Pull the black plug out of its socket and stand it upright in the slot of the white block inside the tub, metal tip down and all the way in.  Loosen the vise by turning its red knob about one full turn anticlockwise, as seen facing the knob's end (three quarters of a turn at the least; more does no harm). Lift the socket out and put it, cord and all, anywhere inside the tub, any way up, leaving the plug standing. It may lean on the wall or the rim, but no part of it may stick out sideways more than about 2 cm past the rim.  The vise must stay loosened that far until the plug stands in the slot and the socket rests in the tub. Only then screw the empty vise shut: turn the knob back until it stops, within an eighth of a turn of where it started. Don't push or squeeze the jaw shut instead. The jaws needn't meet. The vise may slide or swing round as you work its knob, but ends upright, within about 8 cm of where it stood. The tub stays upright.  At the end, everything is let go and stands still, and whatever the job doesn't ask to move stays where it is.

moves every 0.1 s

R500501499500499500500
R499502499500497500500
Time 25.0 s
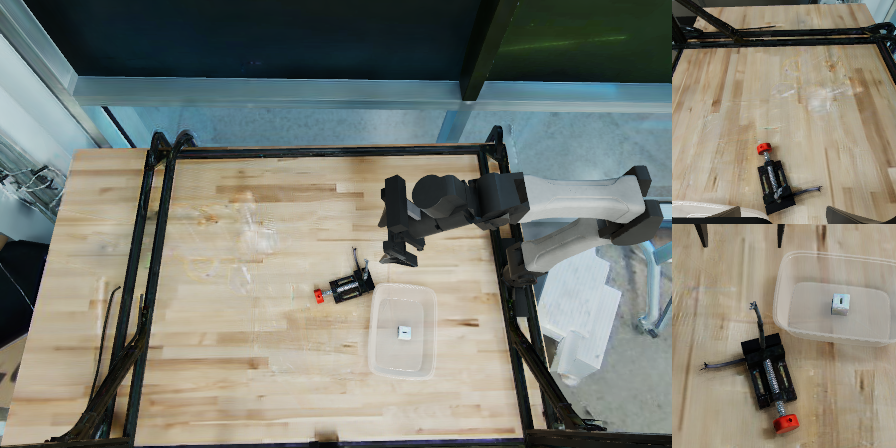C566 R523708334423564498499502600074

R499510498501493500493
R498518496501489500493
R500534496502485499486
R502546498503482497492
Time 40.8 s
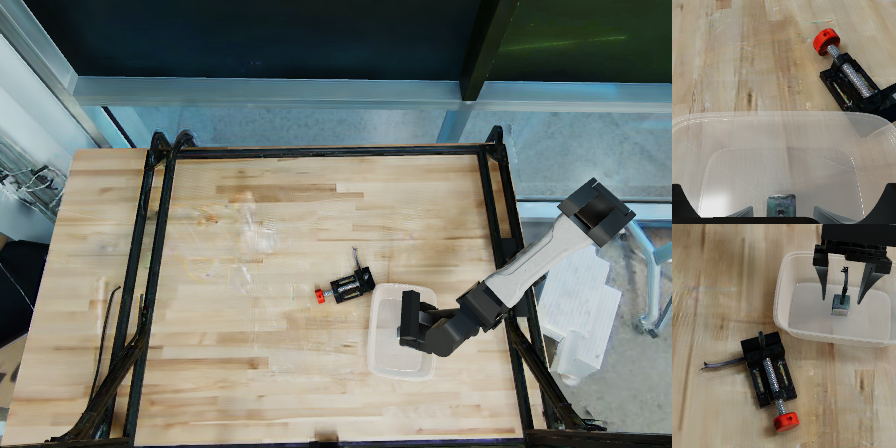C566 R541761301432573507510499599052

R505470503502500498500
R504453502
R504441502501499499500
R496441503502496500500
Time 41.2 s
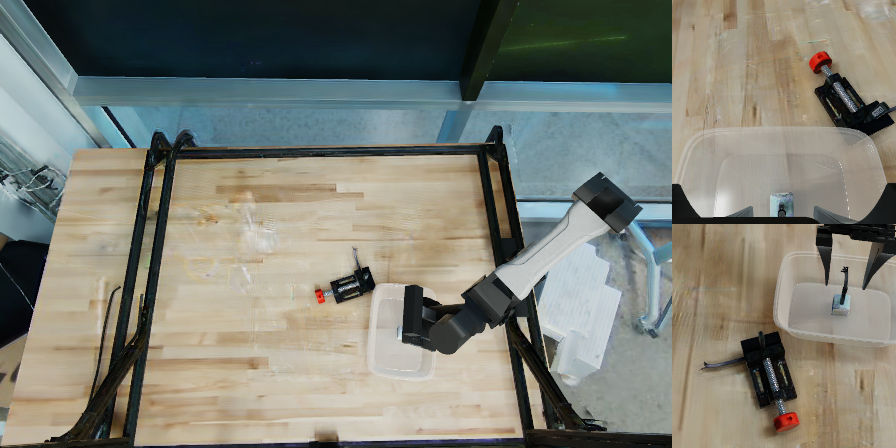C566 R540751301432573508510499599052

R490447504504493501500
R480466510508490501500
R473481515510488501500
R472491514510488500500
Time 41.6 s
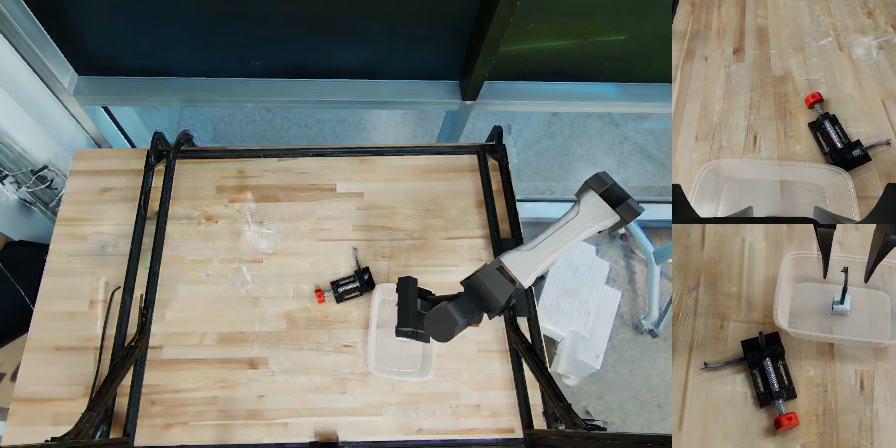C566 R534737303429570507505495600052

R467497512510487501500
R462497510509486502500
R455496512509485504500
R465492506505488505500
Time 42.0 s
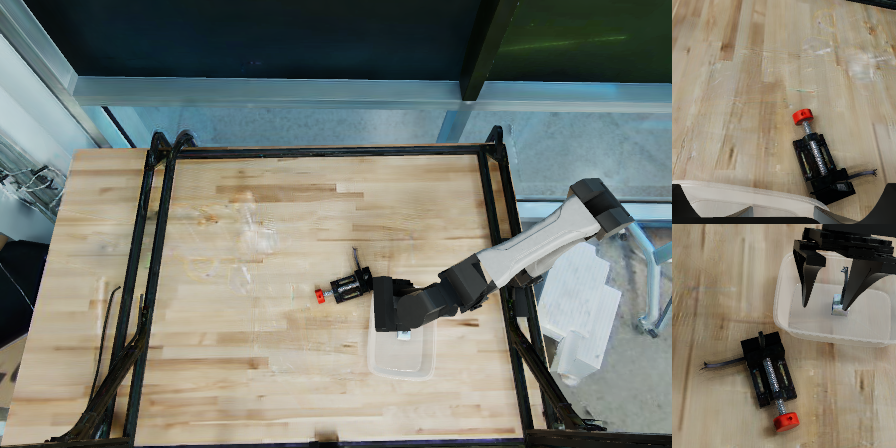C566 R523741310430571510495481598052

R464492505505487505500
R461493506506487505500
R454496510508486505500
R464495508506490505500
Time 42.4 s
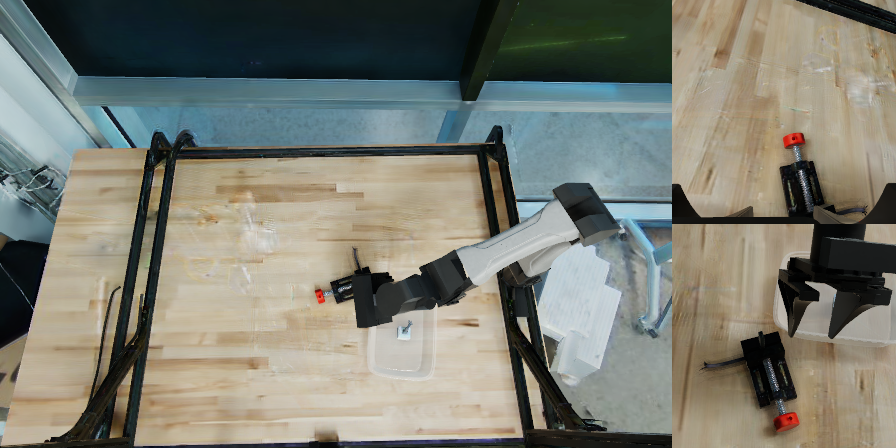C566 R513743315428569509487474596052

R464496507506489505500
R461497506507488506500
R455499507508488507500
R456509509509488507500
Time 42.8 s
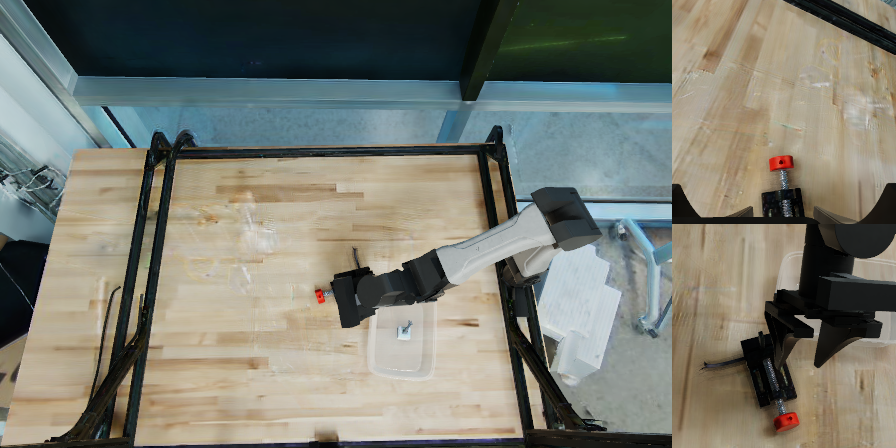C566 R504746319426567509479465591052

R459514505511488507500
R464513500509489507500
R469514497510490507500
R474511497510492508500
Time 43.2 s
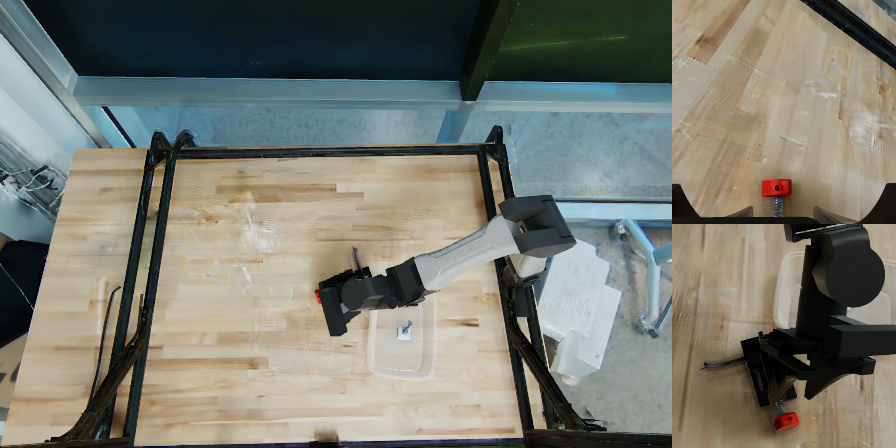C566 R496755320424565509472455585052

R477510497510493508500
R483507499508496507500
R490509500509497505489
R494508499509498504489
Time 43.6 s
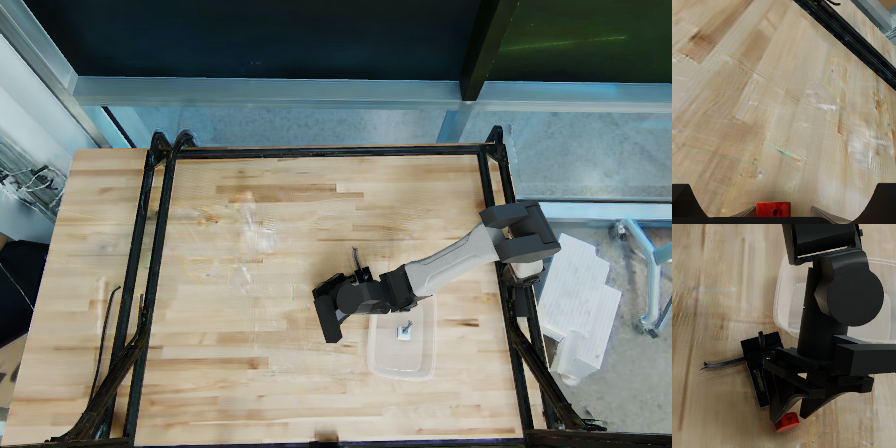C566 R491758320421560511471448580047

R496509499510498503495
R498509500509498503505
R499509501508499502500
R499508502507499502500
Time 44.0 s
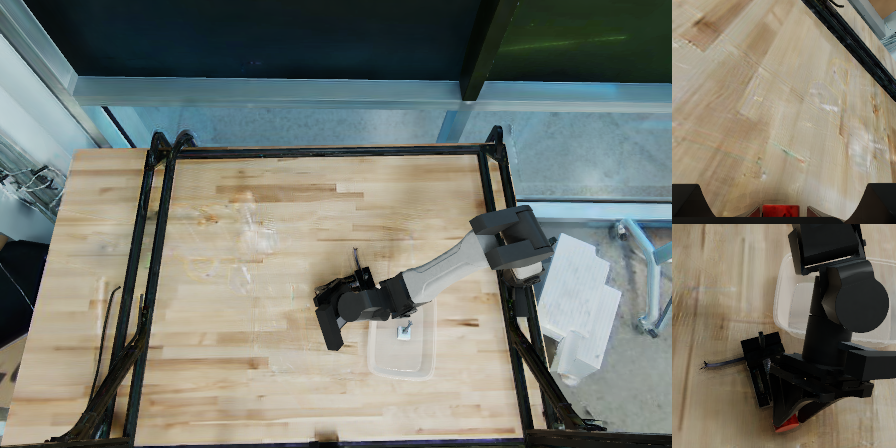C566 R491762320419558514471441575041

R498505500505499502500
R499504500503499502500
R500503500
R500503500
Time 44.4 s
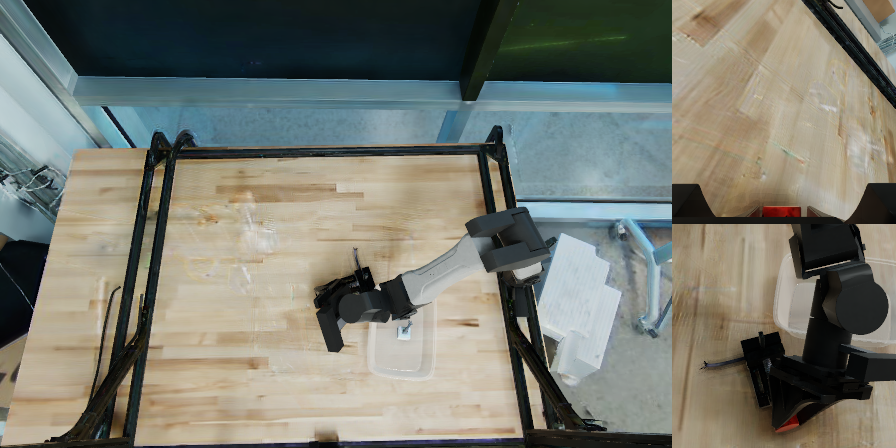C566 R490763321418556515471438573041

R500503500
R500503500
R501503500
R501503500
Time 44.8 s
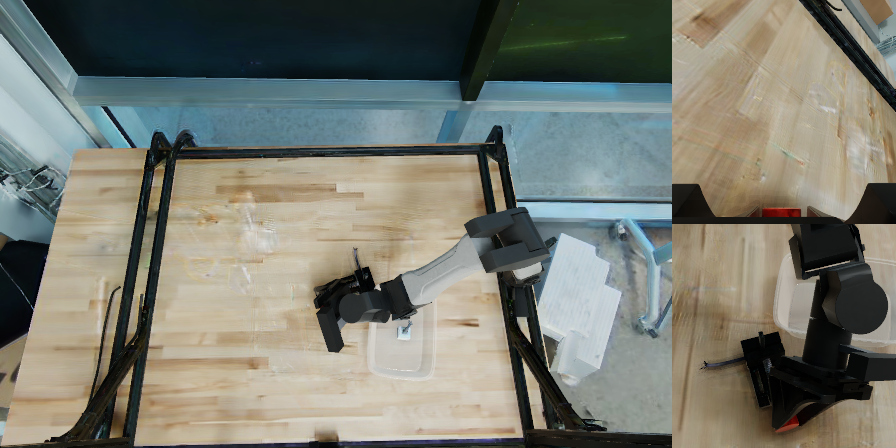C566 R490763321418555515472438573041

R501503500
R501502500
hold
hold
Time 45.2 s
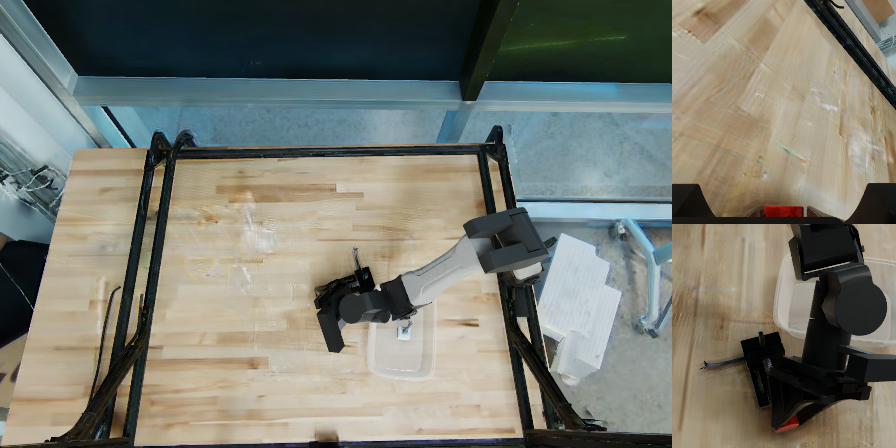C566 R491764321418556515471438573041

hold
hold
R500500499500500499476
R500500499500500499476
R500499500500500500485
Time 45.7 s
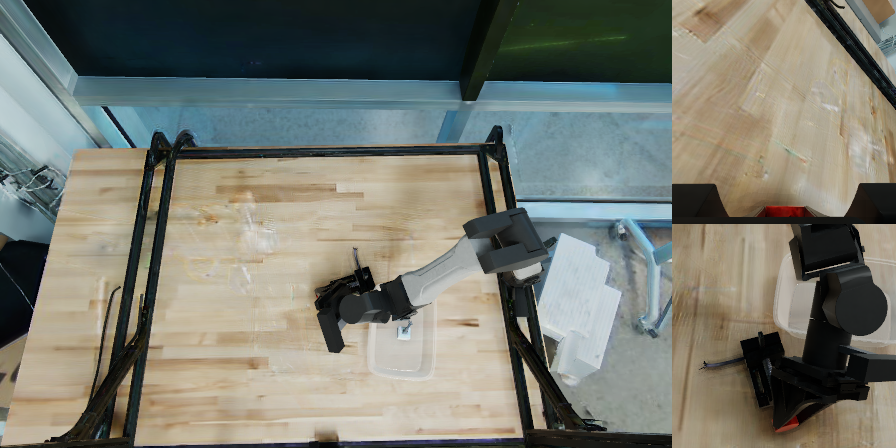C566 R491764321418556515471438573031

R500499500500500500487
R500499500500500500487
R500499500500500500487
R500499499499500499490
R500499499498500499490
R501500498494501497490
R502500497490501495490
R502500496483502493490
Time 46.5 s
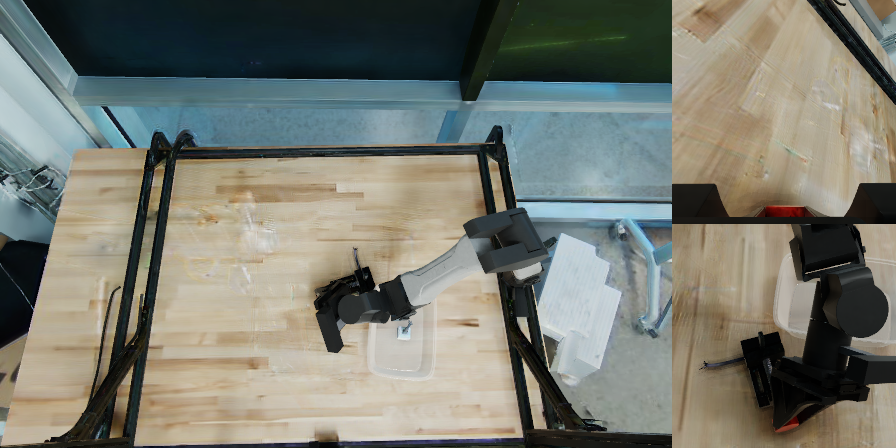C566 R491764321420557515471439574031

R503500495477502491490
R503500494472502490490
R503500493470502490490
R503500493469501490490
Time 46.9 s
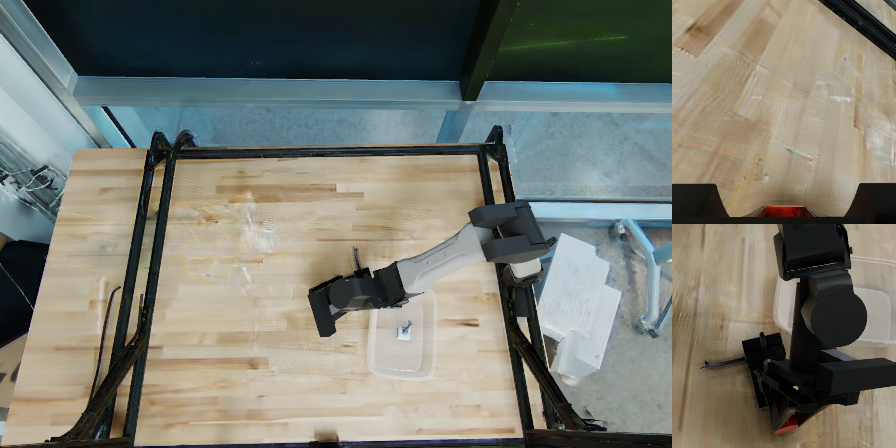C566 R490764321424565505470459586031

R504500492469501489490
R505500492468501489490
R505500492468500489490
R505500492468500489490
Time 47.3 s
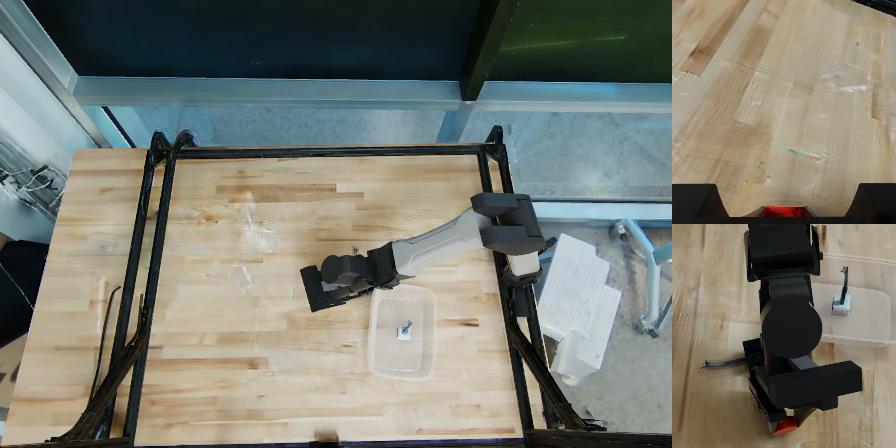C566 R490764321429570490470483594031

R504499492469501490490
R503499491469501490490
R502498491469501491490
R501498491468501491490
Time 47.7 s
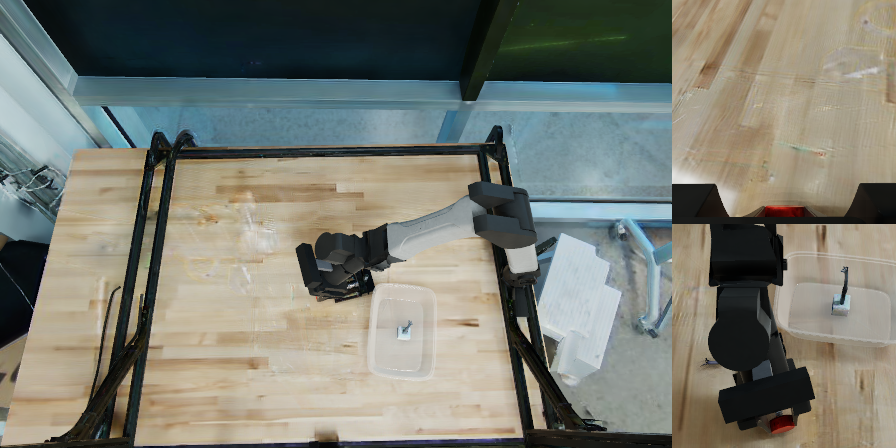C566 R490764322435570471472514595031

R501497491467501491490
R500497491467501492490
R500496491468501492490
R500496491468501493490
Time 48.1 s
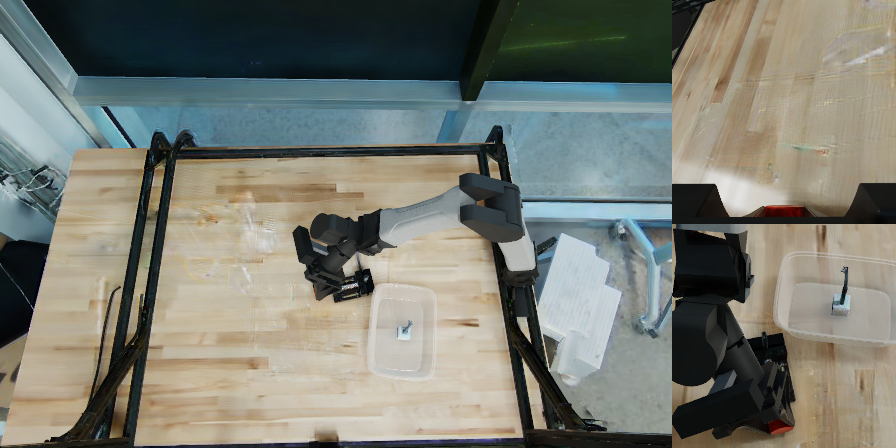C566 R490763322439565454477542588031

R500496492468501493490
R500496492468500494490
R500496492468500493490
R500496493468500494490
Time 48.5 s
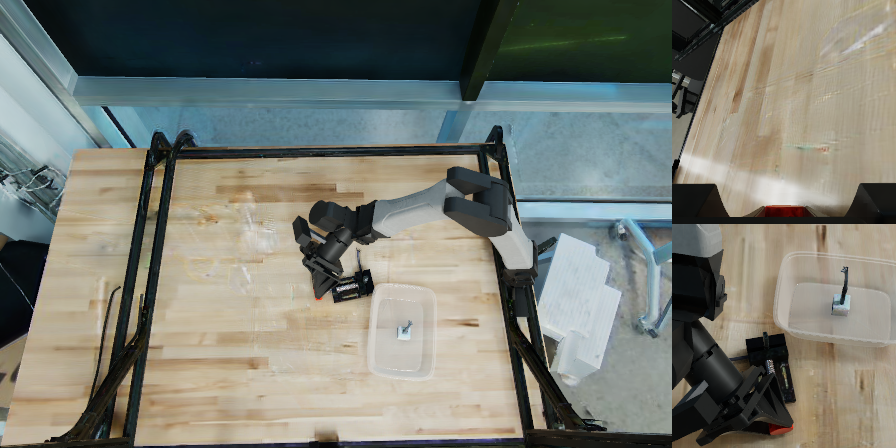C566 R489763322441553439483566573031

R500496495469501494490
R500497496473501494490
R500498497476501495490
R501498498483500496514
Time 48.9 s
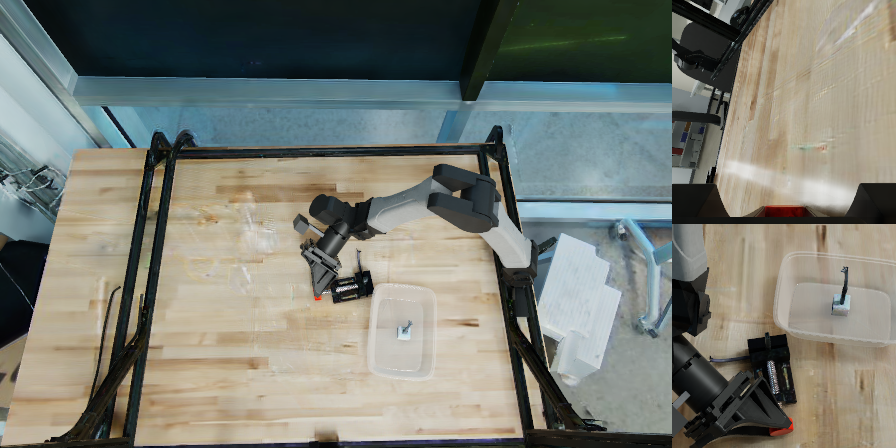C566 R489763322442541429488581557031

R501499499488500497511
R502499499496499498510
R502504502503499498500
R502502503510498500505
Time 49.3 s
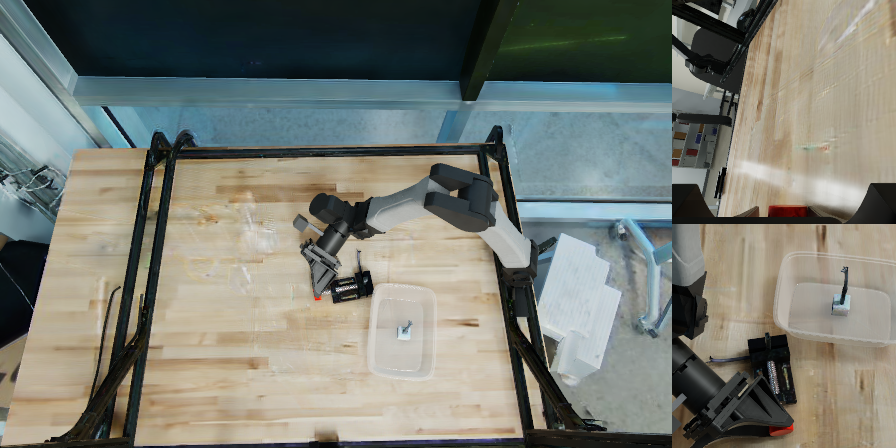C566 R489762322443537426488585552042

R501500505516497501505
R501498506522498502508
R500496509527499504505
R499495511530501506507
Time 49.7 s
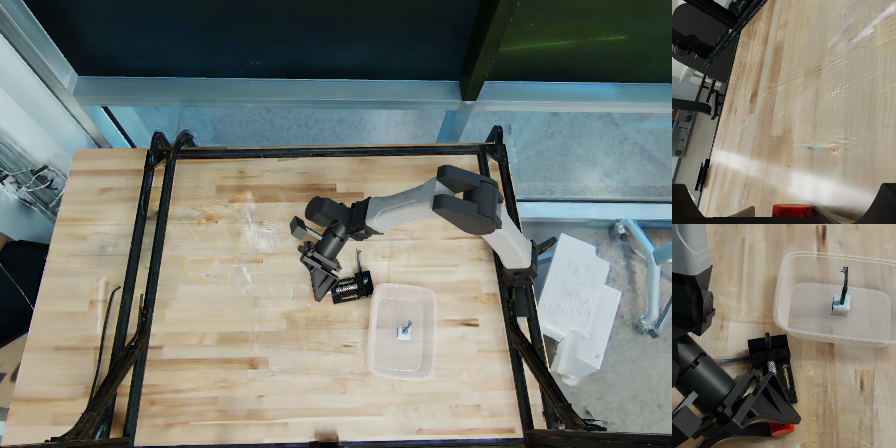C566 R490762321446548431484574565050

R498494514531502507500
R497492513531503508500
R498491509531502508500
R500492506530502508500
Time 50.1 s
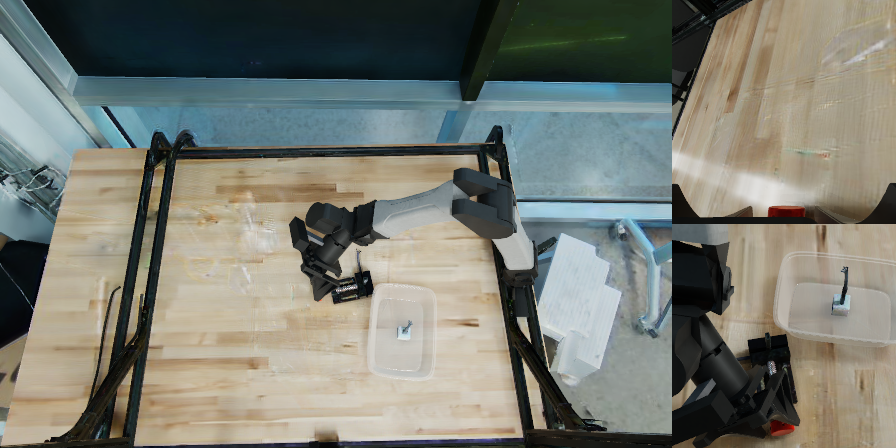C566 R488761322441562448480551584053

R501494505530502508500
R501495507529502507500
R500494508529502508500
R499492508529503508500
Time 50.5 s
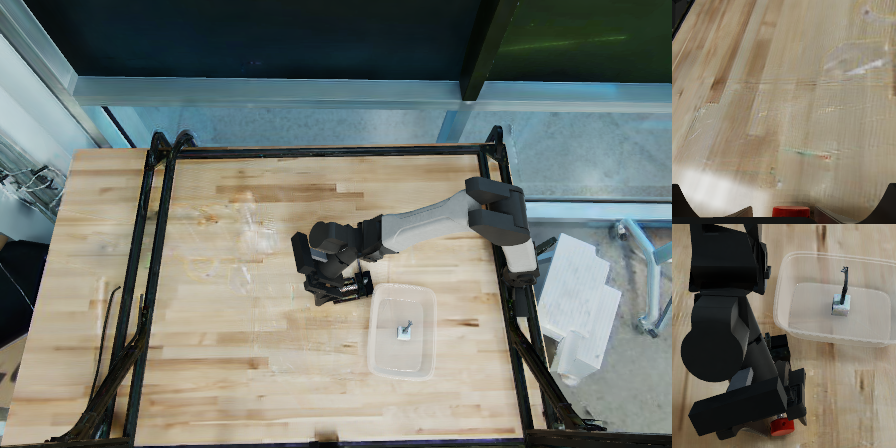C566 R489761321438569463477528593053

R500491508530503509500
R498489507530502509500
R497488508529502510500
R495487508529502511500
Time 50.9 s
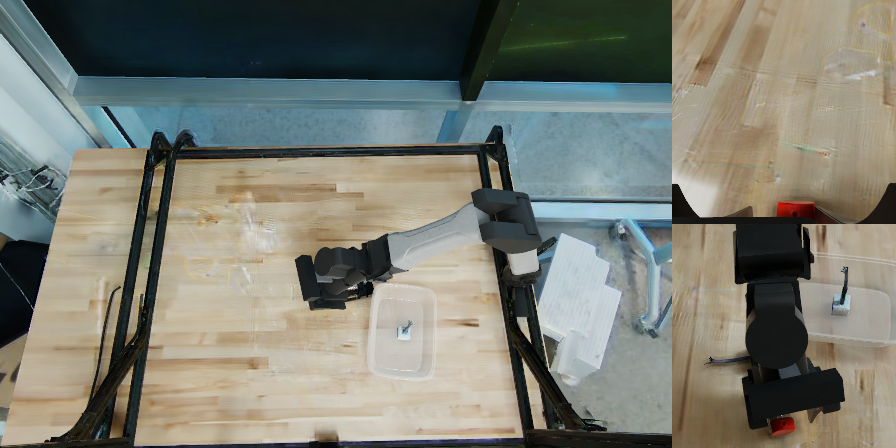C566 R490763320434574485475497597053

R495486508529502512500
R494486507529502512500
R493485506528502512500
R493486506527502513500
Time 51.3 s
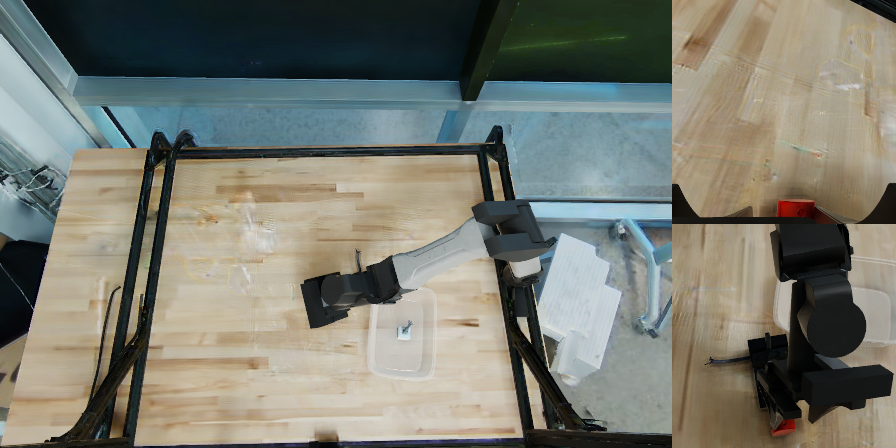C566 R491762319429570505475468591053

R493489507527502512500
R495495509526502511488
R495500509524502509488
R496503510517502506495
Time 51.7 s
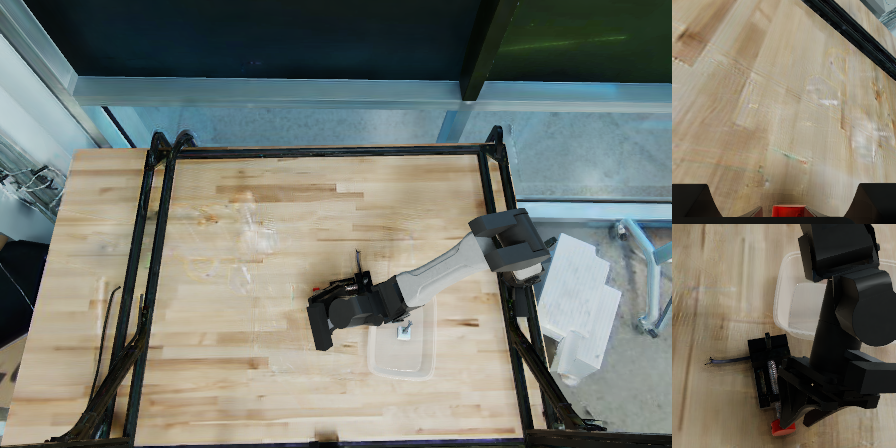C566 R490761318423561518478447582036

R497505510512502504505
R497504509508502504500
R497503507505501504500
R499505504503500502500
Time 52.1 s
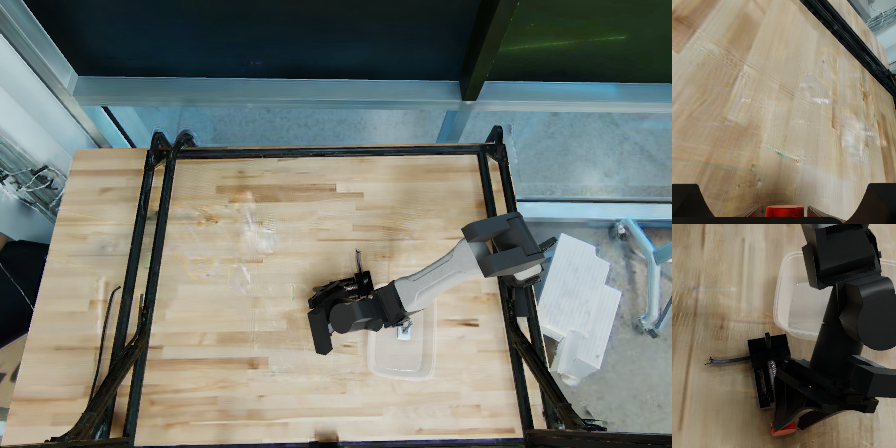C566 R489762321422557525480439576042

R500506503
R499505503
R500505503
R500505503
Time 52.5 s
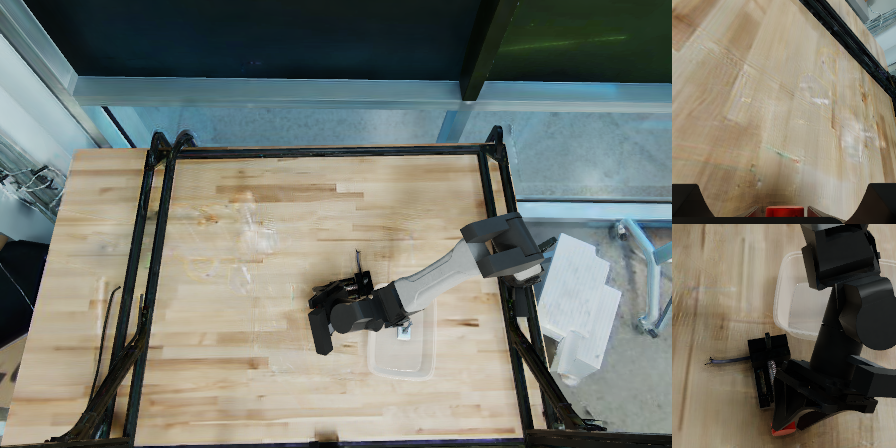C566 R489763321421556525480438576042

R500505503
R500504502
R500504502
R501504502
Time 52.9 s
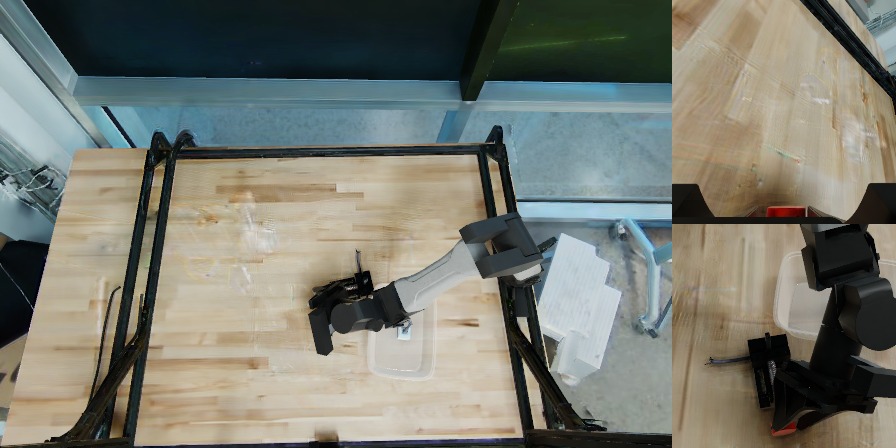C566 R489763321421556525480438576042

R500502502
hold
hold
hold
